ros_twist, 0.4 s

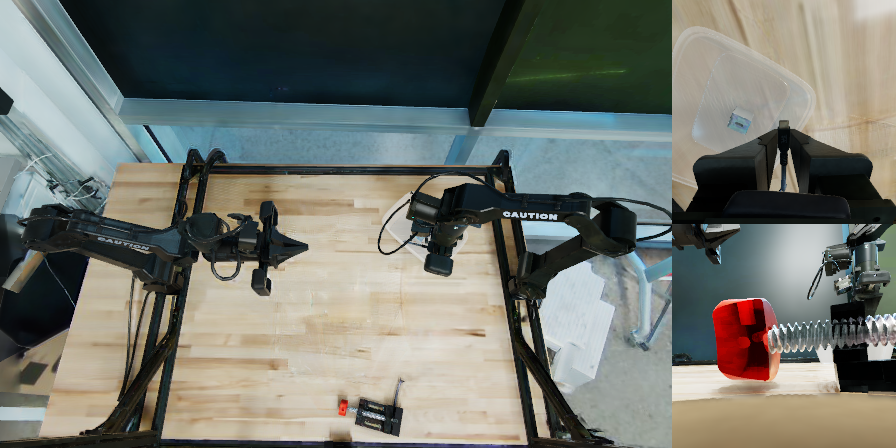R 230 -81 106, 5 -1 -100, 26 97 0, 10. Camera 470 299 1047, 1 -43 -90, -100 -1 -1

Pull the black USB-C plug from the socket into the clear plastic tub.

twist: {linear: {x: -0.011, y: -0.030, z: -0.015}, angular: {x: 0.00, y: -0.01, z: -0.20}}
gripper: {position: 0.000}
